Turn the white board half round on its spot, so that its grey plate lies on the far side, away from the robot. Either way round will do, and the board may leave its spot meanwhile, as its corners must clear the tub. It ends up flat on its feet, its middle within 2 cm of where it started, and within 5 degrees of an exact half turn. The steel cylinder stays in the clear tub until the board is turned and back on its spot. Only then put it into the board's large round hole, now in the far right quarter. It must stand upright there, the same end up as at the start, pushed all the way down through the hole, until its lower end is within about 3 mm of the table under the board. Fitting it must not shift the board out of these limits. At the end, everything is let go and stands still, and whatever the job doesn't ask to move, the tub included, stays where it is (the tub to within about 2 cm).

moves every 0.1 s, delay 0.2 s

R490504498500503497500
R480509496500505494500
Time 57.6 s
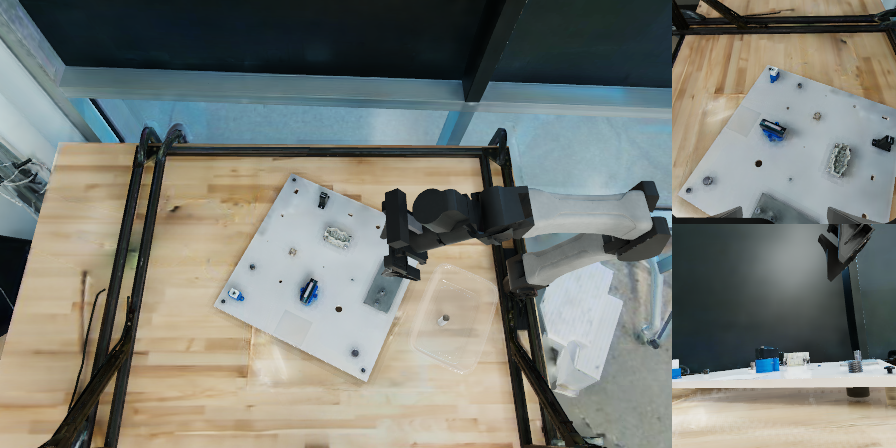C567 R527709323425567500501501600074

R463519494500510489500
R454531493499514484500
R448542492499518479500
R448546493498520477500
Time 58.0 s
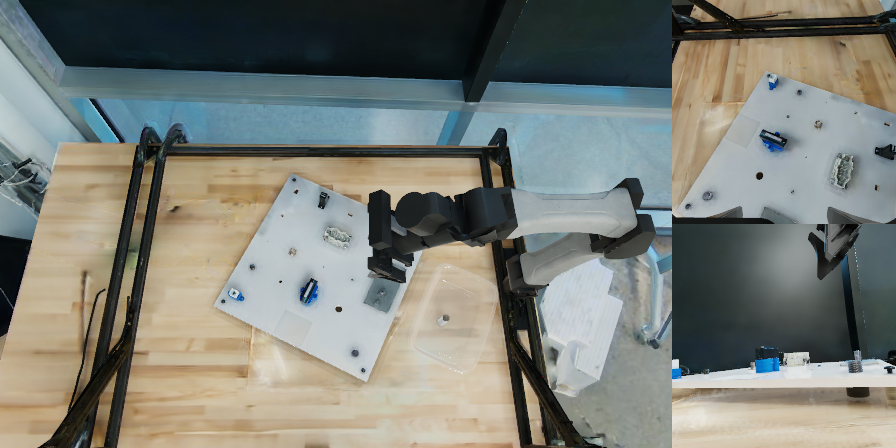C567 R519710321428569503505501600074

R452550494498521477500
R457555494497522476500
R471557496497521476500
R481558496497519477500
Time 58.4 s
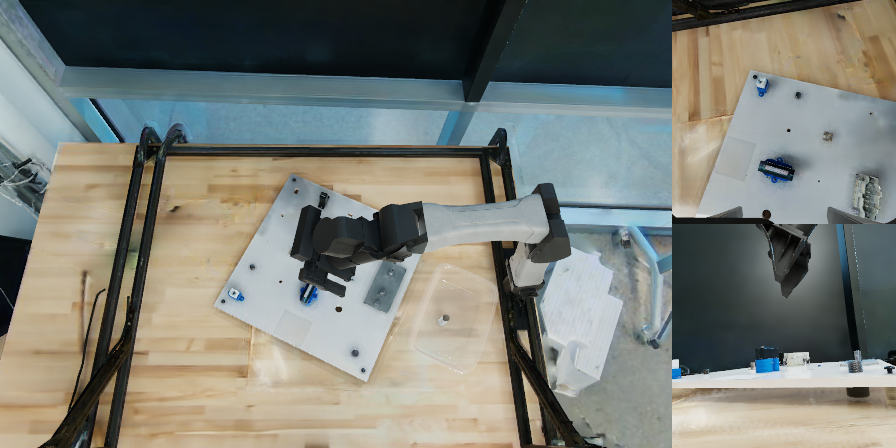C567 R496721319442581511521502598074

R499552498497515479500
R508544499498512482500
R513533501498509486500
R511525502499507489500
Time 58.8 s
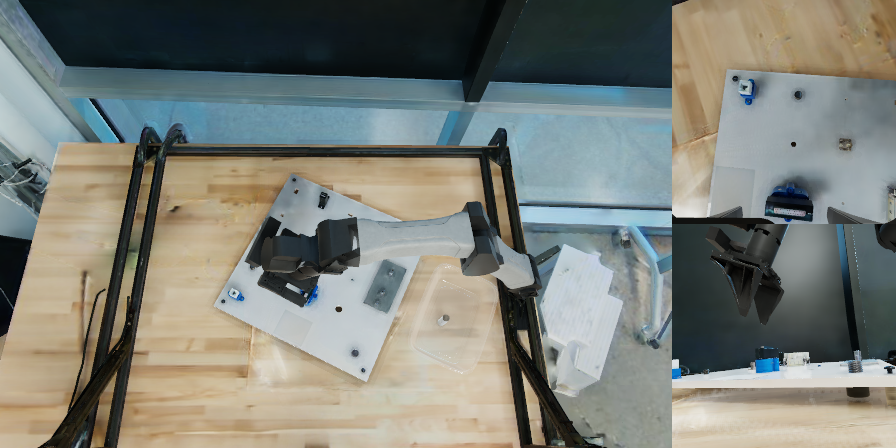C567 R485736317457589515537502593074

R509519502500505492500
R507516500500503493500
R508515501500502494500
R507515501501502494500
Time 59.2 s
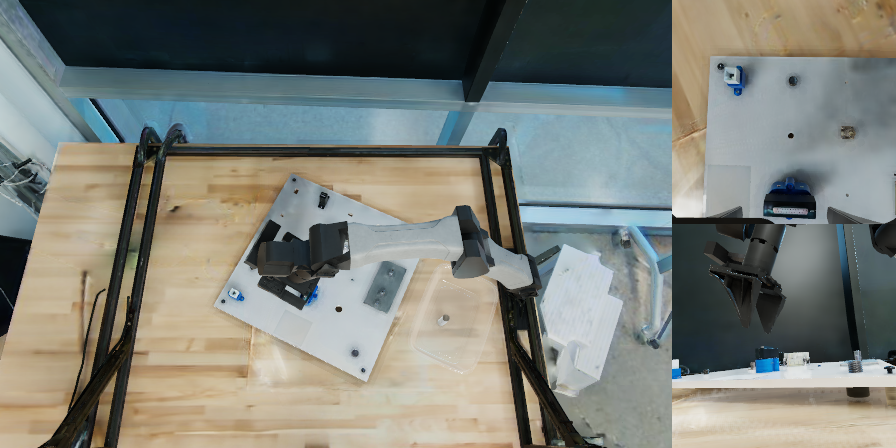C567 R486740317463592516542501591074

R507516501501502494500
R507516501501502494500
R507515502501501494500
R505512502501501495500
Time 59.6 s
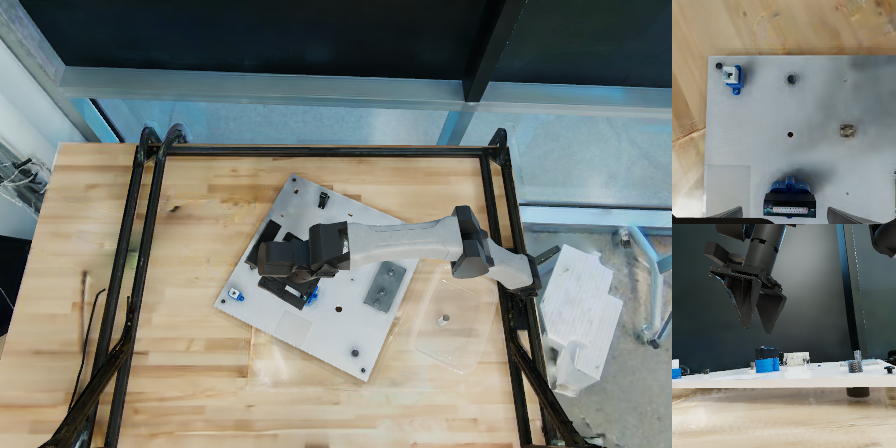C567 R487740317464592516543501590074

R504506501
hold
R499497500
R498496500
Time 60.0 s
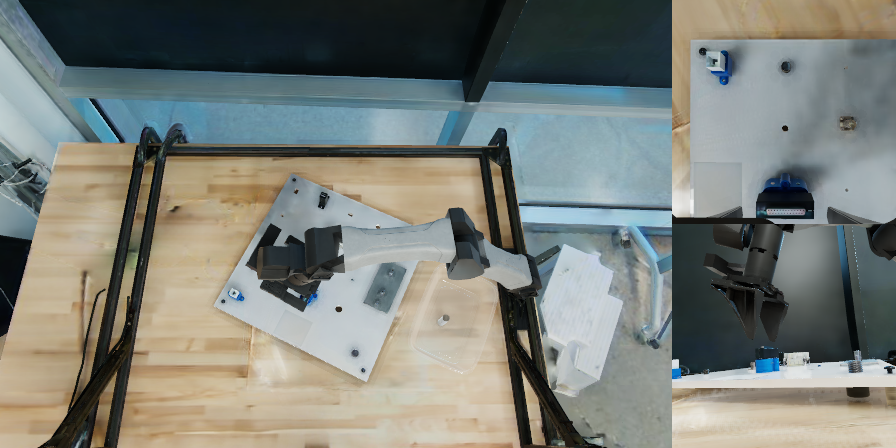C567 R488744317470594517544498590074

R498496500
R498497500
R498497500
R498497500
R498497499
R499498500
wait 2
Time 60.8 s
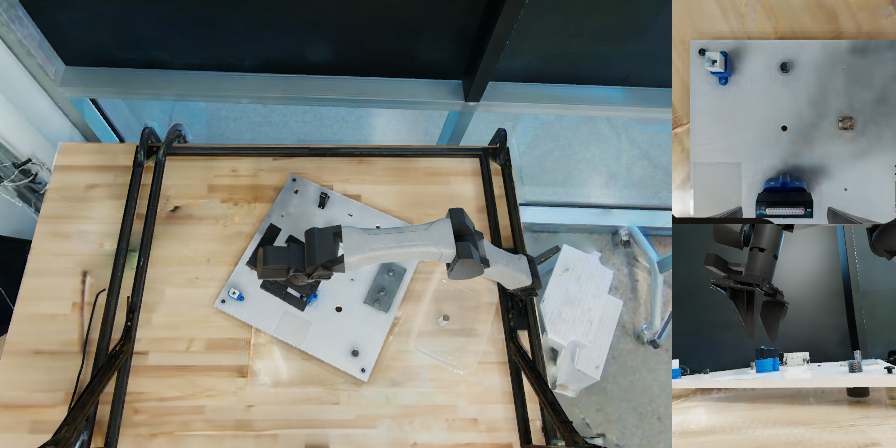C567 R488744317470594517544498590074

hold
R500509500
R501517500499499501500
R502522500
R500514499499499503500
R494503498499499507500
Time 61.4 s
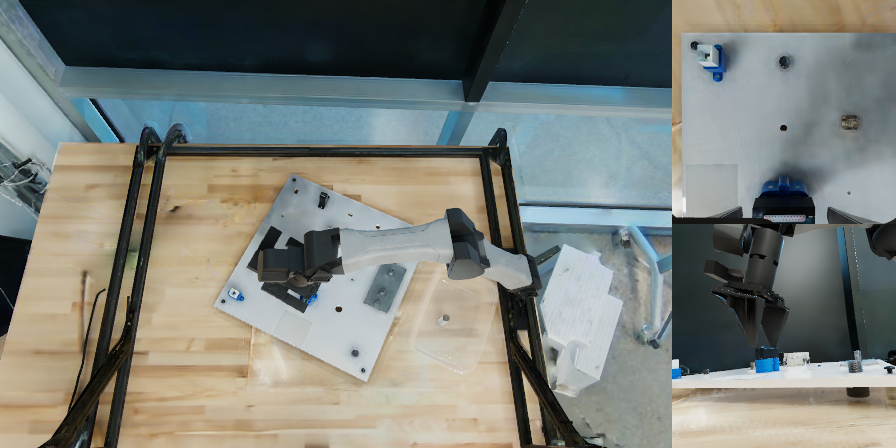C567 R490749318472595517544497590074

R491496498498499508500
R491494498498499508500
R492494498499500507500
R495497498499500505500
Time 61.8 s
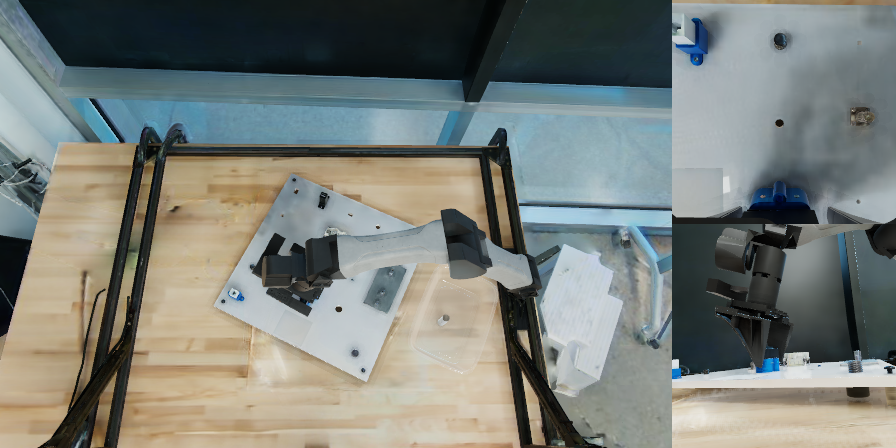C567 R490756318473595517544496590074

R497498499499499504500
R497498499499499504500
R498496499499499503500
R498493499499499503500
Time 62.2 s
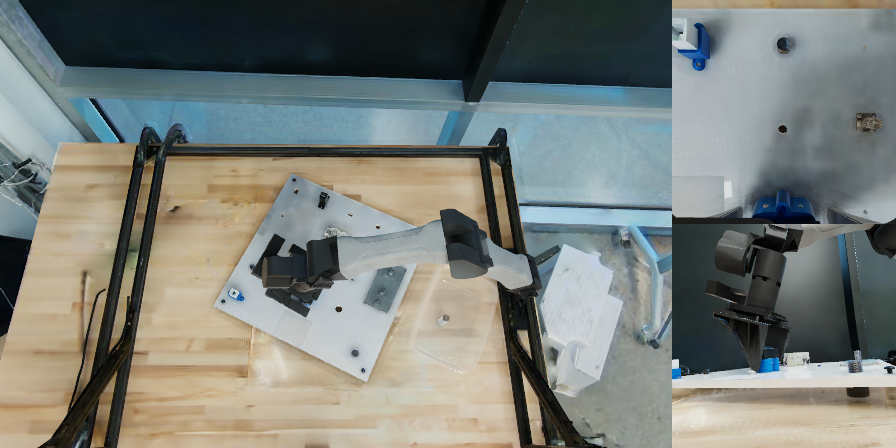C567 R489758318471594517544497590074

R498493499499500503500
R498493499499500503500
R498493499499499503500
R498493499499499503500
R498493499499499503500
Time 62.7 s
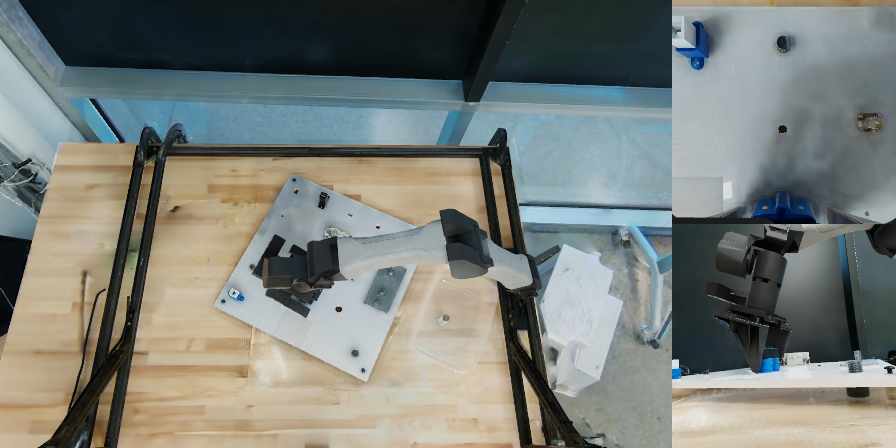C567 R489758318471594517544498590074

R498493499
R499495499
R500498499
hold
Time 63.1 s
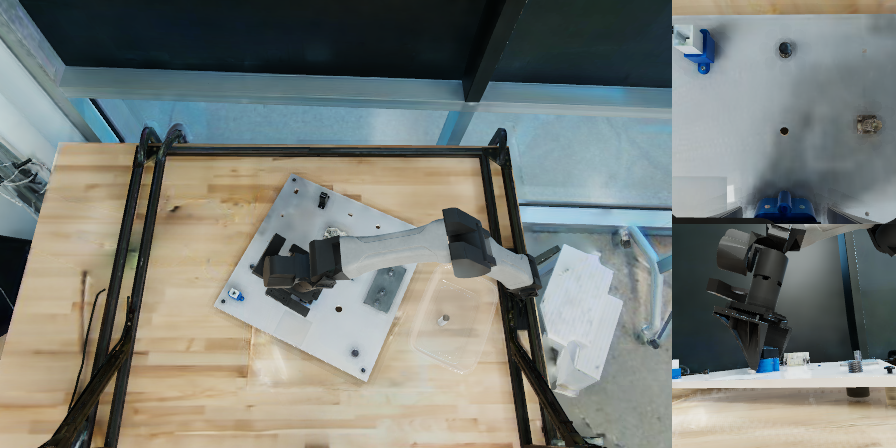C567 R489757317468593516544499590074

R502502500
R502502501
R502502501
R502501501
R502501501
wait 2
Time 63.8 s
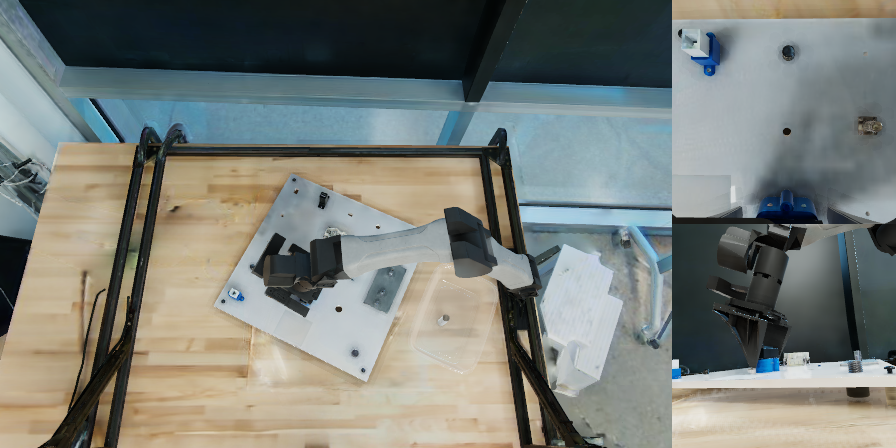C567 R489756317467593516543500590074

hold
R501501501500501499460
R501501500500500499460
R501501500500500499460
R501501501500501499460
R501501501500501499460
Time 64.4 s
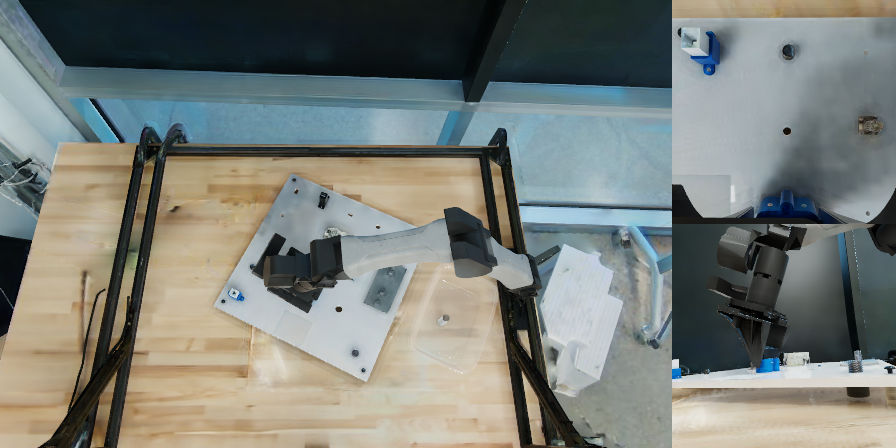C567 R489756317467593516543500590054

R501501501500501499460
R501495501
R501490501499500500490
R501482500498500500490
R501473501497500501490
R501473501497501501490
R498474501496501503490
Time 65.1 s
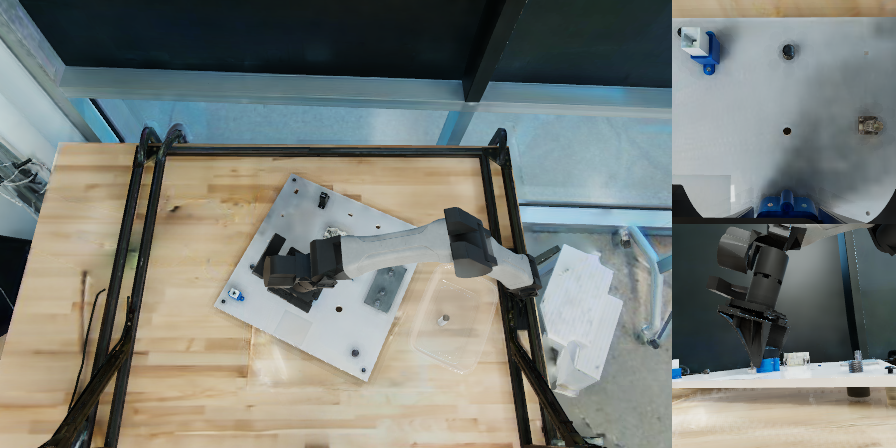C567 R489756317468593515543500590054

R495477500496502505490
R492480500496503507490
R491482500495503507490
R491482500495503507490
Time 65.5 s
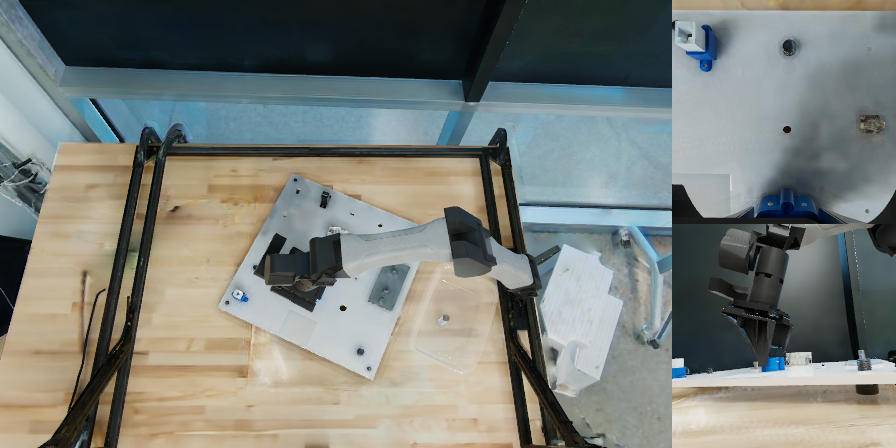C567 R491756317471595514541499591054

R490481500495503507490
R490481500495503507490
R490481500495503507490
R490481500495503508490
R490481500495503508490
R490482500495503507490
R490482499496503507490
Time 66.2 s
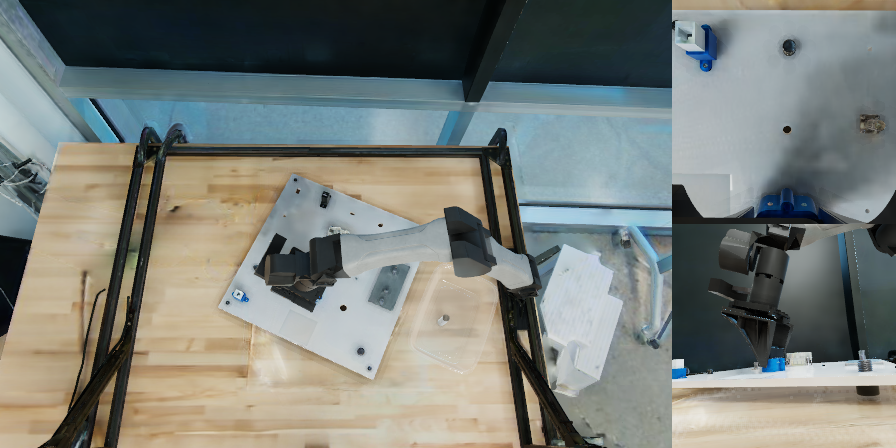C567 R491756317471595514541499591054

R491483498496503507490
R491484497497502506490
R492486496498501506490
R493490494499501505490
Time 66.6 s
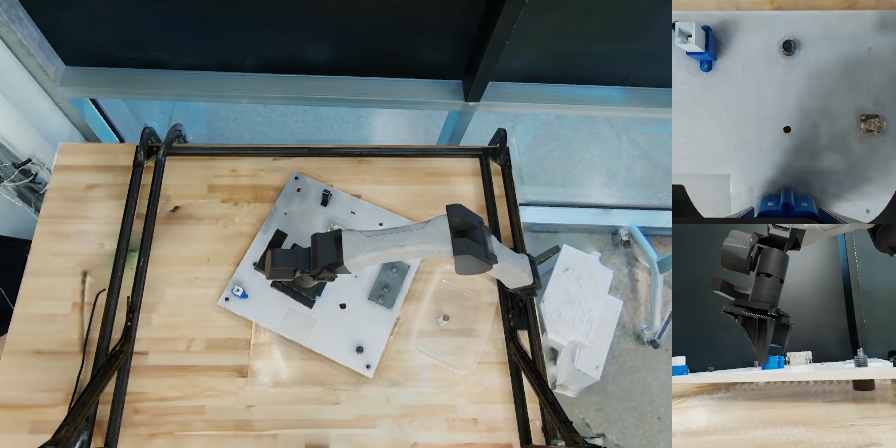C567 R491755319470595512542501591054

R493491493500500504490
R493492494500500504490
R493492494500500504490
R493492495500501504490
R494492496500501504490
R495493496500500503490
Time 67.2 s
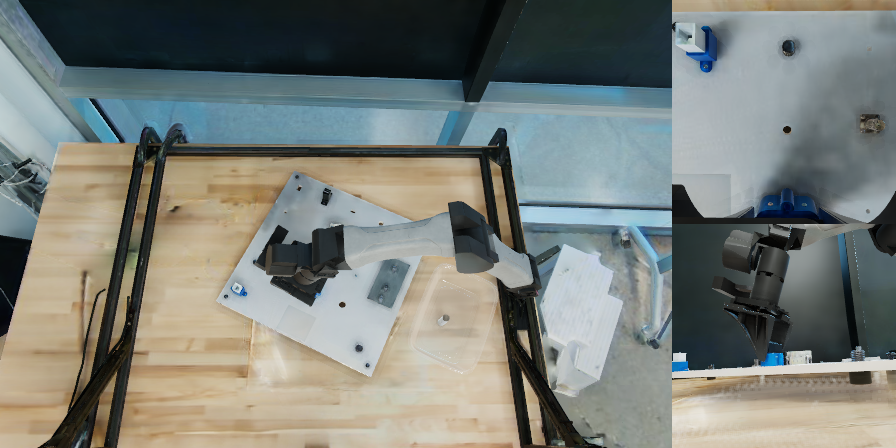C567 R491754319469595511543503590054

R496494497
R497495497
R498496498
R498496498
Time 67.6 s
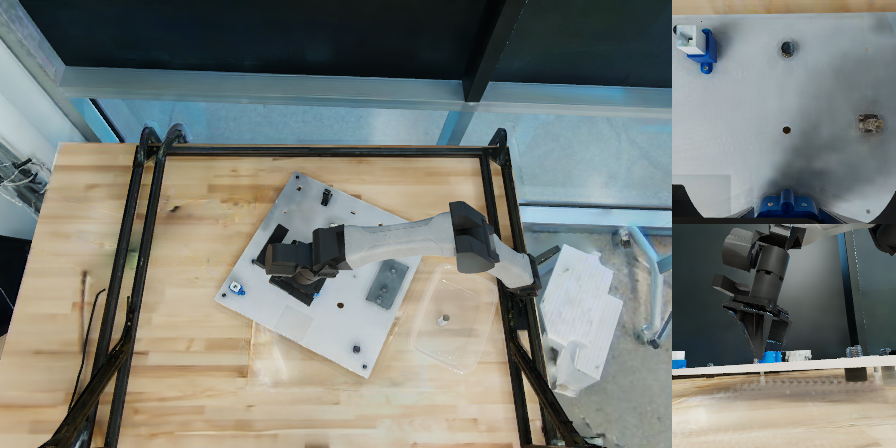C567 R490753319468594512545504589054

R498496498
R498496499
R498496500
R498497501
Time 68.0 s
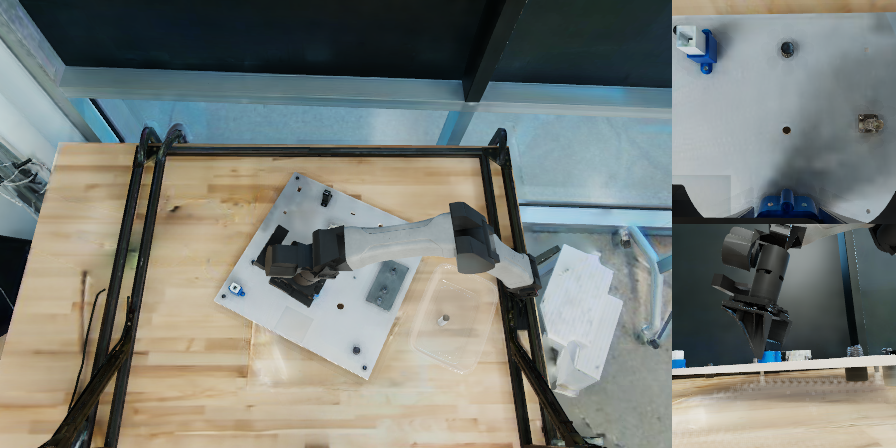C567 R490753318468594512545505589054

R499498502
R500499503
R500500503
R500500504
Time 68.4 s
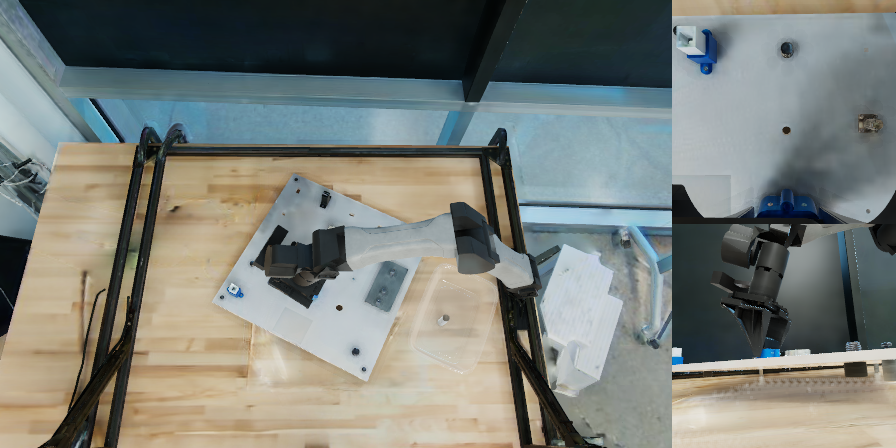C567 R489752317467594511545506589054

R500500503
R500500503
R500500503
R500500503
R500500503
R492500505501491500490
R484500506501483501490
R477500507502476501490
R474509511504473500490
R483521516507472497490
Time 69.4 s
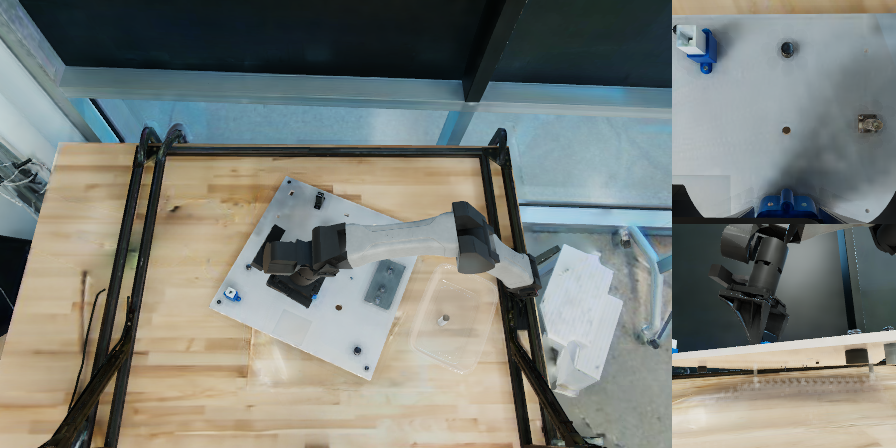C567 R487748315464593504537511592053

R495530519509473494490
R506533521509473491490
R508531521509473491490
R506525519508473494490
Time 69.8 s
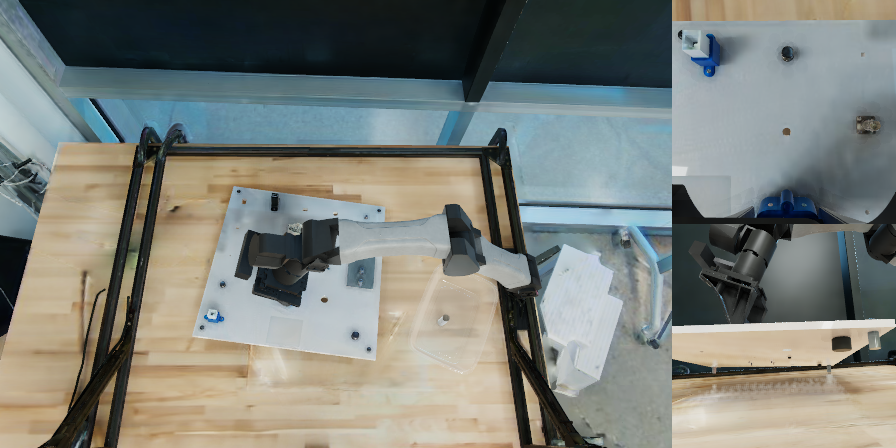C567 R479745314457590492509513599053

R504520518507473497490
R505517514506472498490
R507517511506471499490
R511517509506471499490
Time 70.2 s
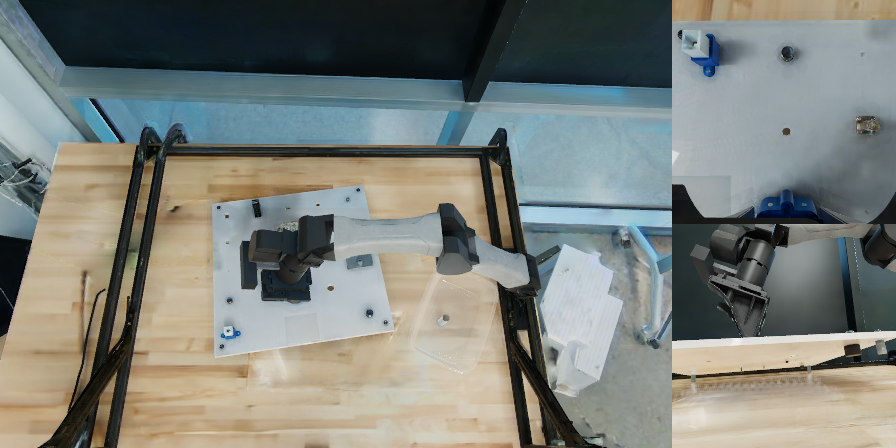C567 R483747315465592483483511598053

R515517509506471499490
R520516510505471499490
R526511508503471499490
R533506504501470499490
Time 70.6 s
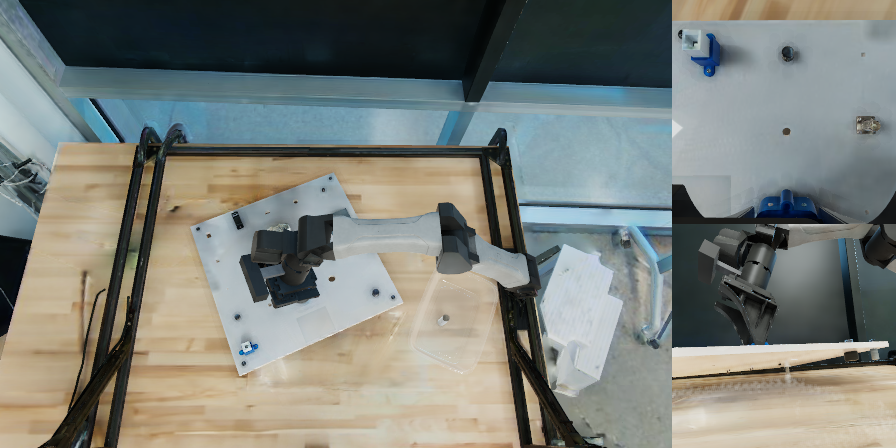C567 R485750316470593478457508590053

R538503503499469499490
R540502502498468499490
R540502504497467500490
R539503507497467500490
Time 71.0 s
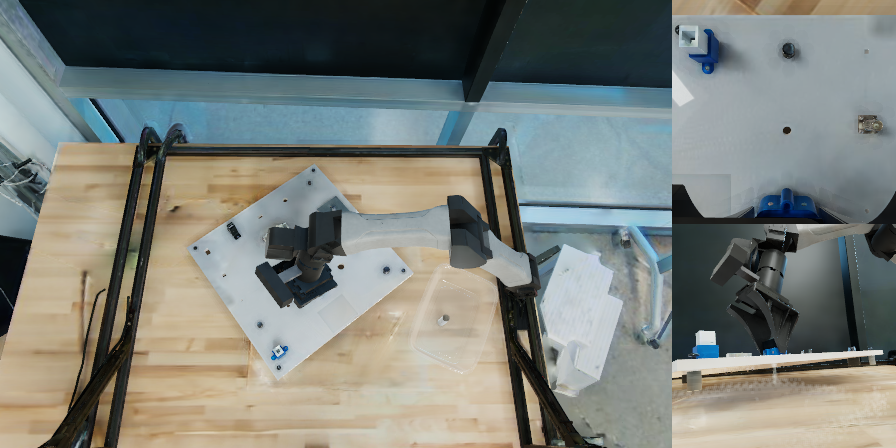C567 R495751319478594474436506577053

R540504510498467500490
R537504512498468500490
R535504514498468500490
R524509509497476500490
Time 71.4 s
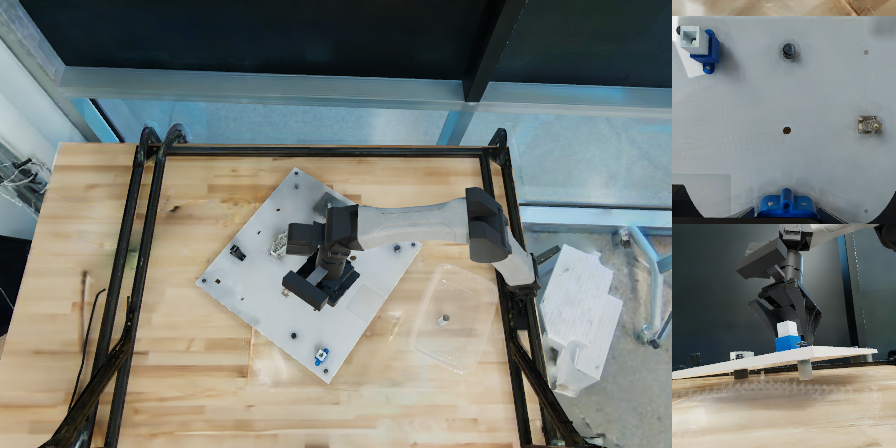C567 R506750321486594468417507555053

R515515504498484501490
R508518499498491504490
R505519497499495506490
R504517497498496504490
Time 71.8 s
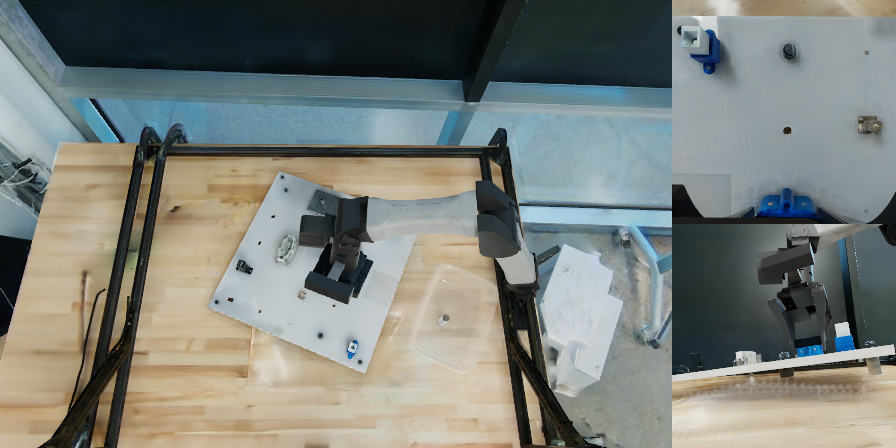C567 R513751325492594466407506537053

R502514496498497502490
R501511496498497501522
R501511496497498501522
R501510496497498501521
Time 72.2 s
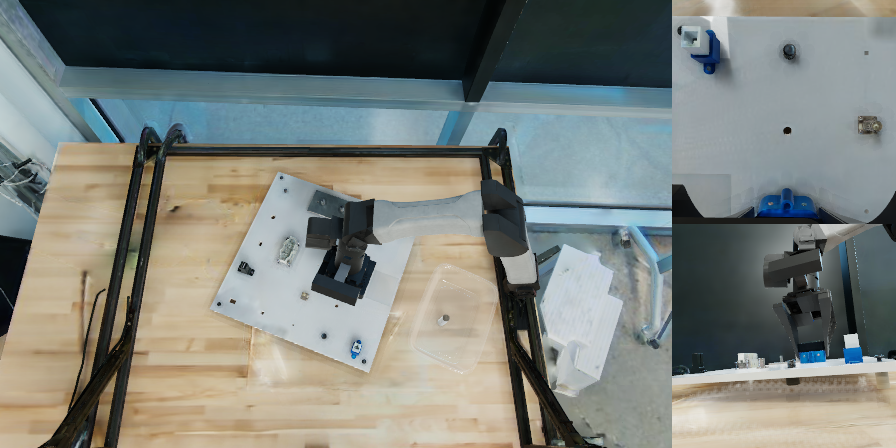C567 R514753325489594467407502536054

R507521497498500495500
R519546499498501484500
R531564500498502475500
R535563500498502474500
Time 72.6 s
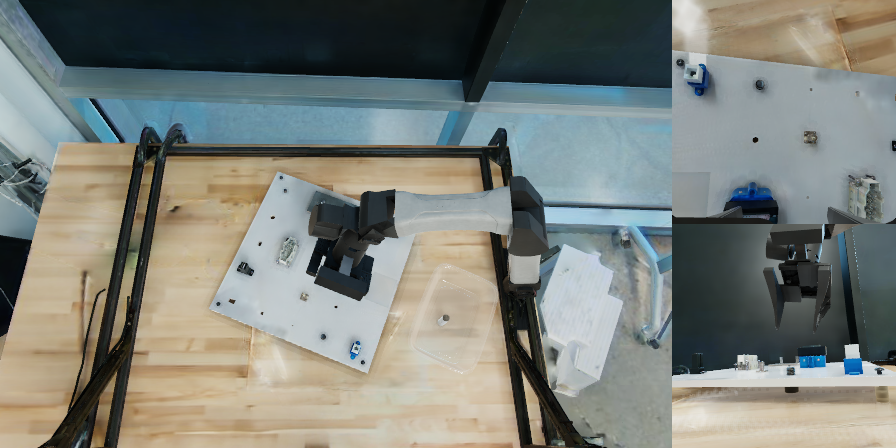C567 R505740324469589466407479531075

R531540500499502478500
R524510499499502483500
R515485501500502489500
R508473503501501493500
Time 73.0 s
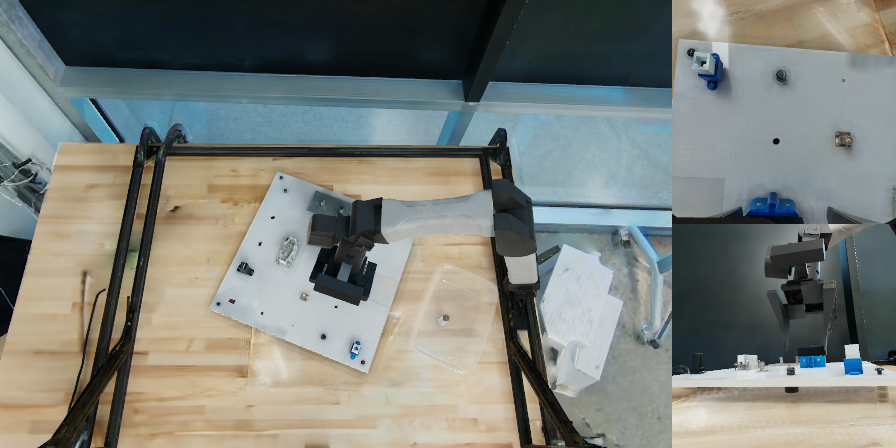C567 R511750323482591464405494532074

R505482503501501495500
R507496503501501494500
R509505503501501493500
R506506503501502495500
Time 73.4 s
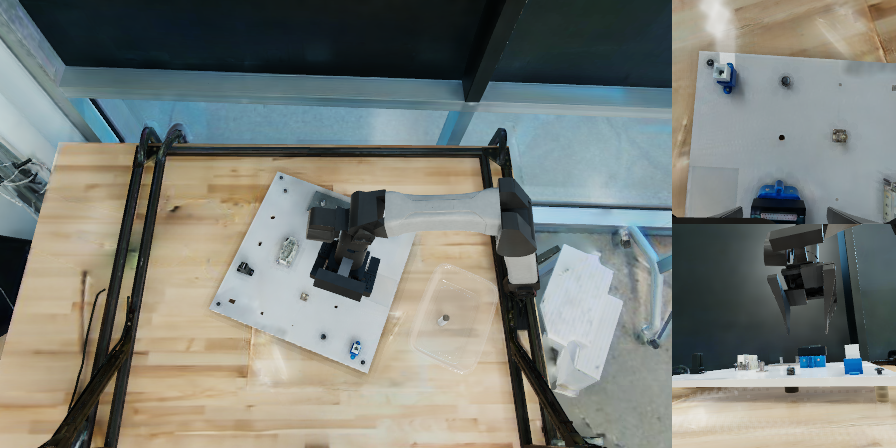C567 R512741323484592464405496532074

R503505503501502496500
R501505503501501497500
R501505503501501497500
R499505503
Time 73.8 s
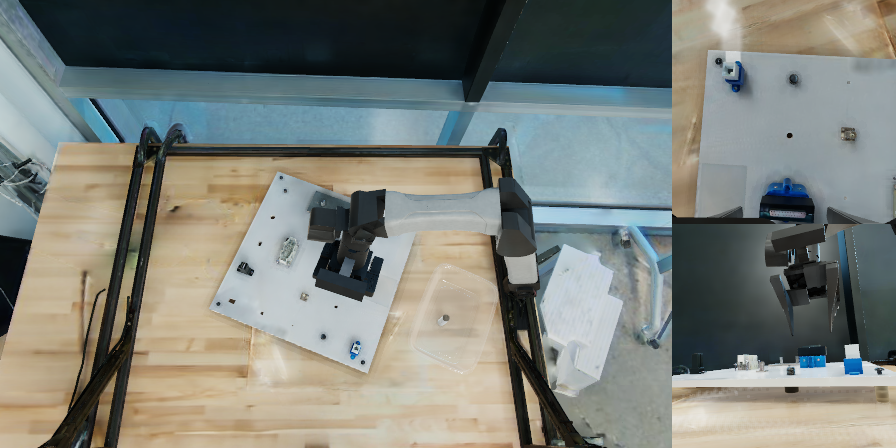C567 R513741323486592463405499532074

R499505503
R499503502
hold
hold
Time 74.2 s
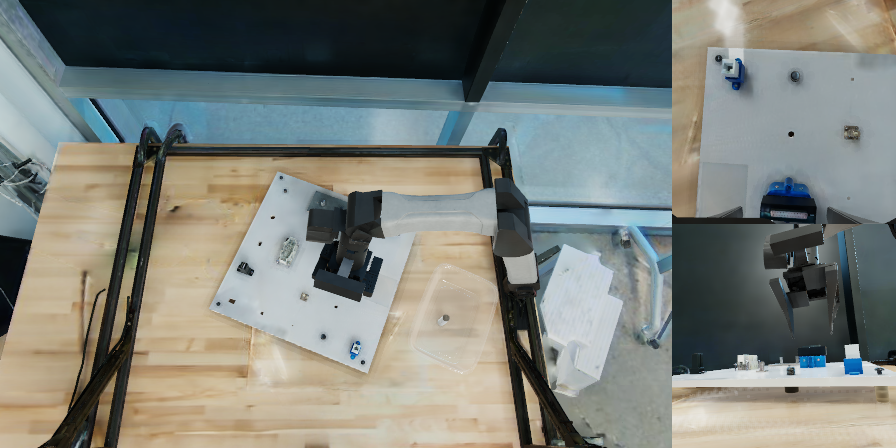C567 R514743323489593464405501532074

hold
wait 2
R500500500501510500500
R499499500501520500500
R498498501502536500500
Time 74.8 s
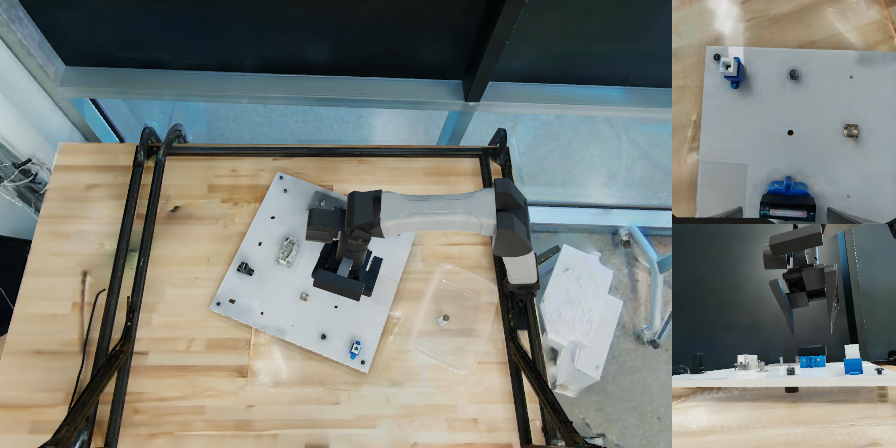C567 R514743323488593465406501533074

R498496501502548501500
R496490502503561502500
R493484501503568504500
R491484501503573504500
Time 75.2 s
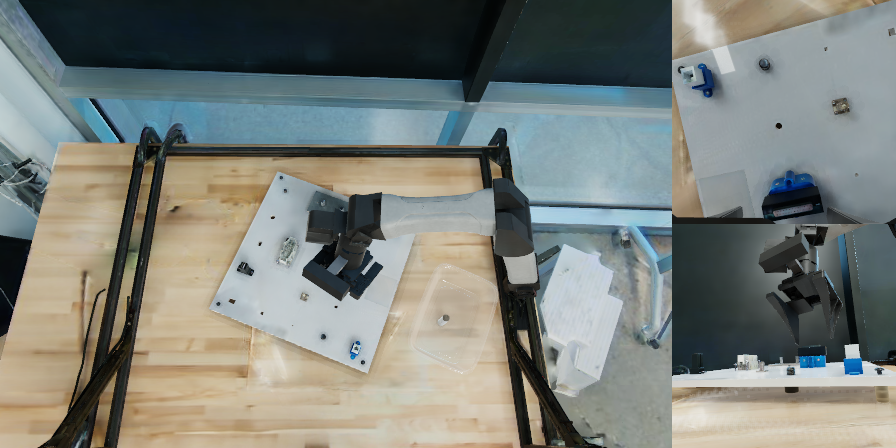C567 R514746325484595472422505563074

R493487502502576504500
R496491503501578502500
R498493503501578502500
R498494502501578502500
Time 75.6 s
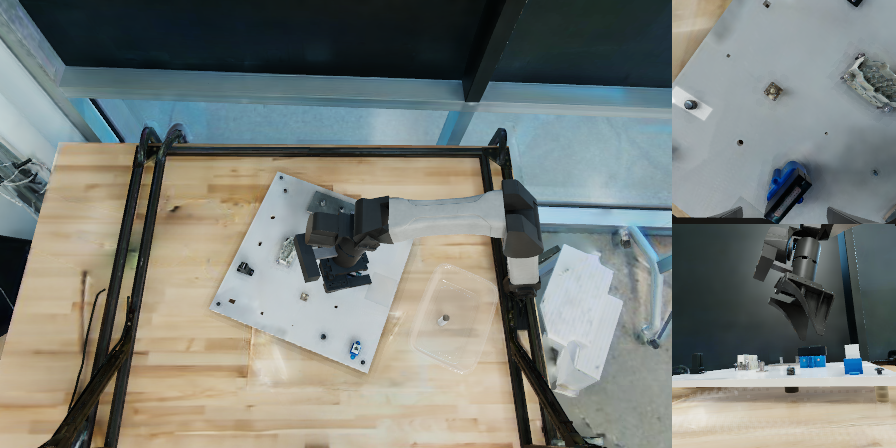C567 R513744326473596494480501598074

R498495501500578501500
R499499501499578500500
R502505501498578498500
R507508500497578497500
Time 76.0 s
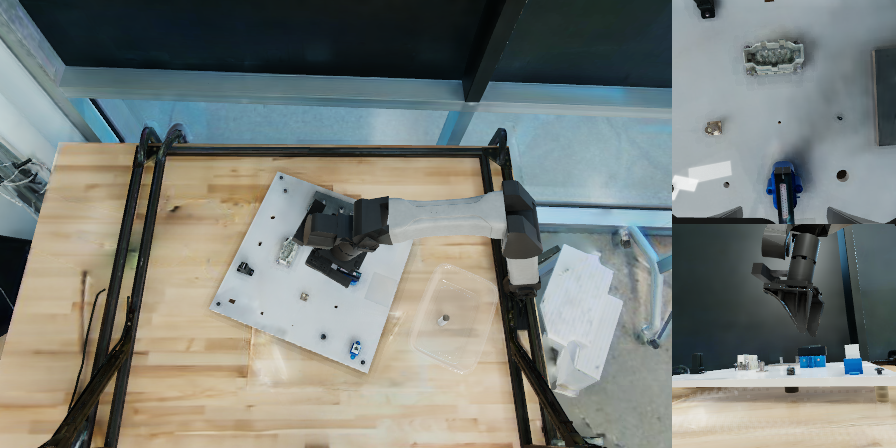C567 R511741328476596515552500585074

R508507500497578497500
R508504500497572498500
R506503500498565499500
R506503501498553499500
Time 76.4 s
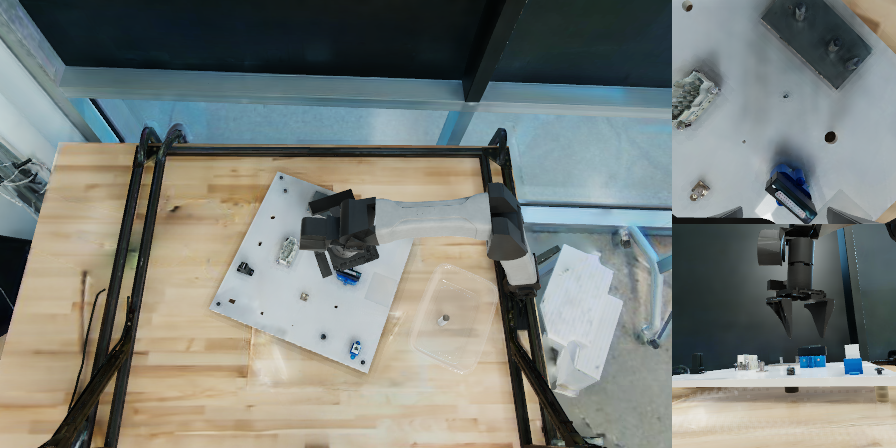C567 R511743329494597525596499527074

R506503501499543499500
R504502500499530499500
R503501499499521499500
R501501498498513500500
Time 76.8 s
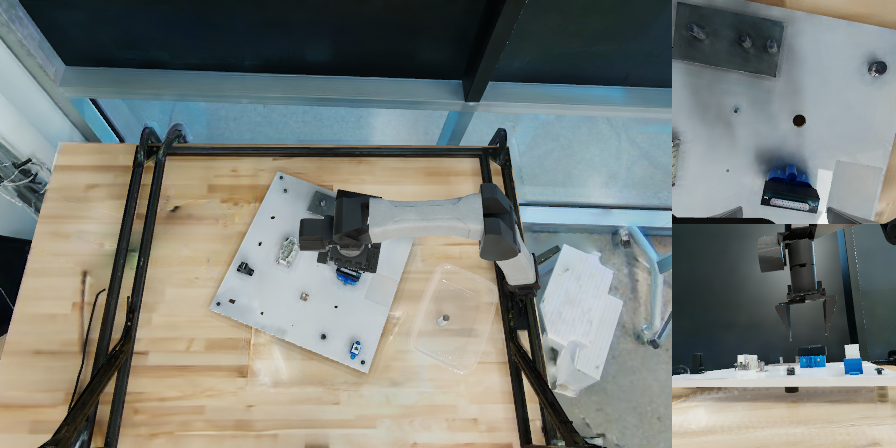C567 R512744330507597524597499477074

R501501497498507500500
R501501497498504500500
R502501497
R502501497
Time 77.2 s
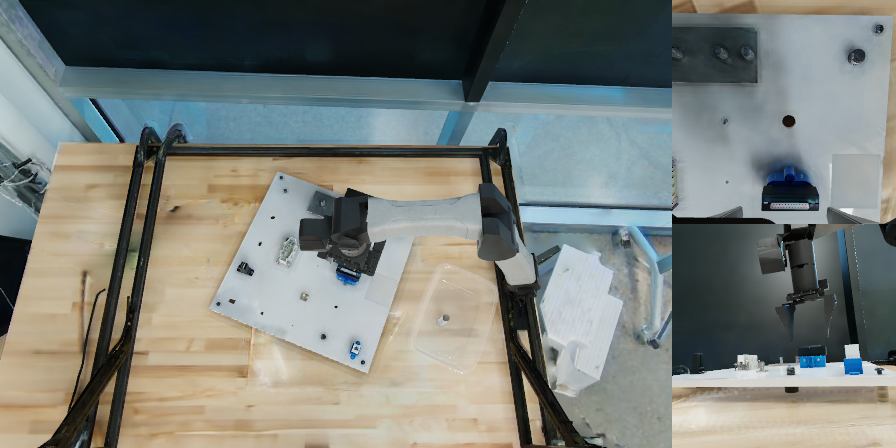C567 R513744330510597524593499464074

R502501497
R502501498
R502501499
R502501499
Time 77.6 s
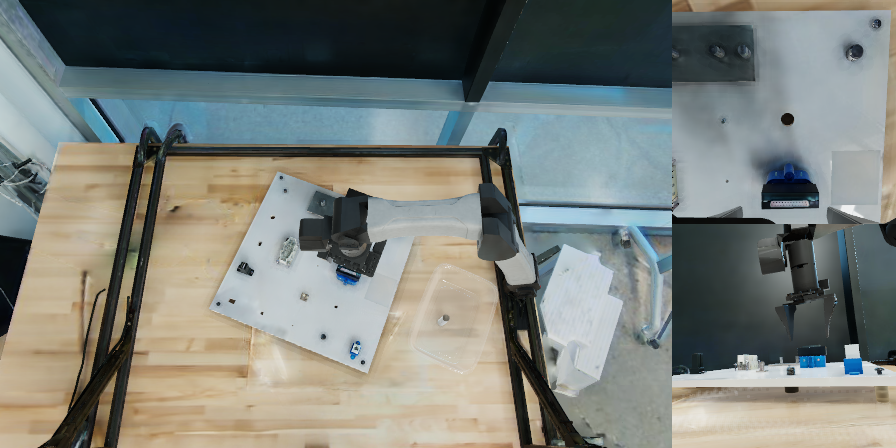C567 R513744330510597522593499462074

R502501500
R502501500
hold
hold
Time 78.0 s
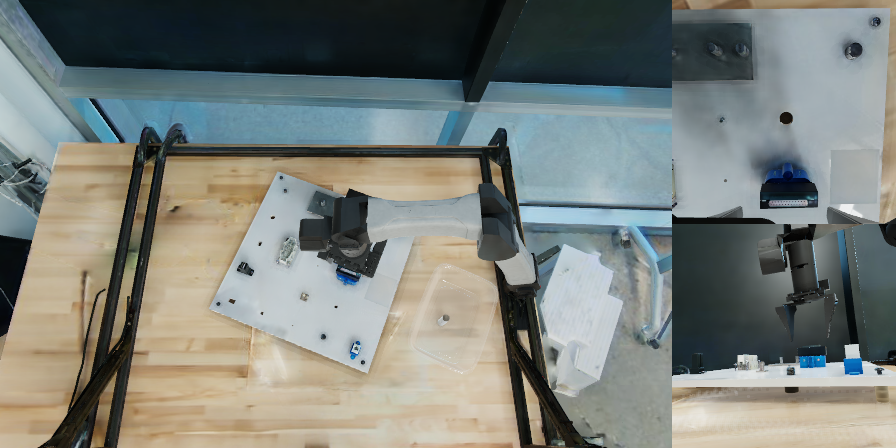C567 R513744329510597522593499462074

hold
hold
R500508500
R500516500500499500500
R499520500
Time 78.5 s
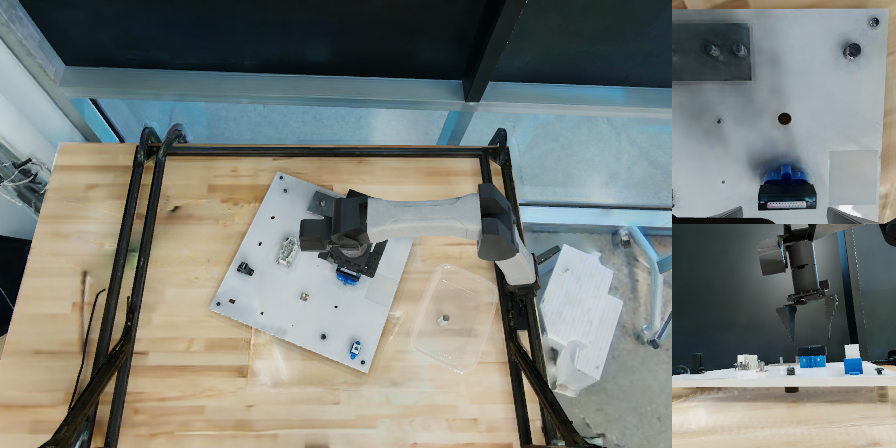C567 R513745329511597522593498462074

R494515500500498503500
R490512501500498504500
R490510501500498505500
R491510501500499504500
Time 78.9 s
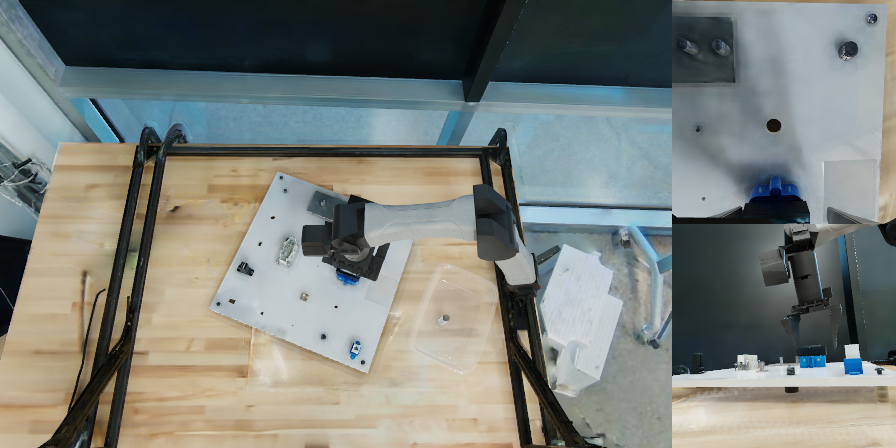C567 R516751329515597521592494462074

R492510500500499503500
R492508500500499503500
R492509501500499503500
R494511501
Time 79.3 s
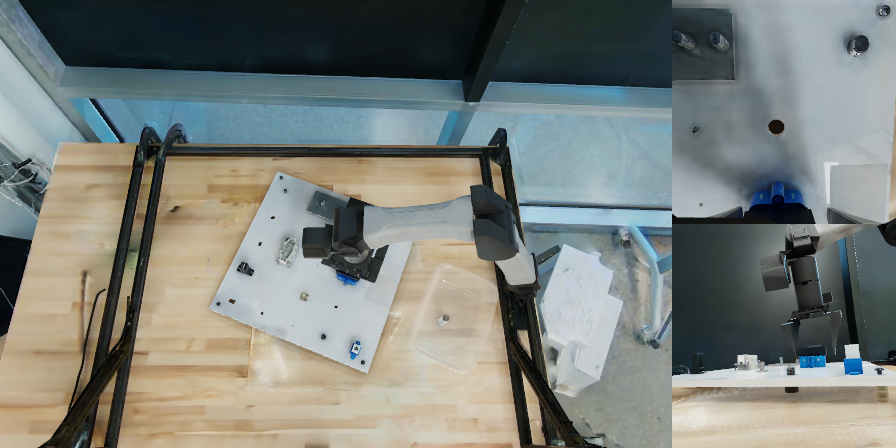C567 R515754329513597522593496463074

R494508501
R494505500
R494504500
R494504501
